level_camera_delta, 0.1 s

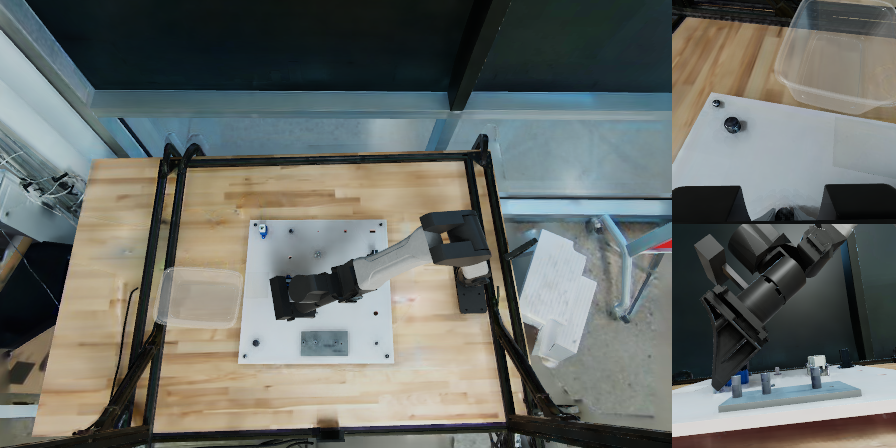R -117 1050 189, -75 64 -17, -22 0 98, 13. Camera 1094, 0 93 38, 100 0 0

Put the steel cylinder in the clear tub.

R497479500500501500487
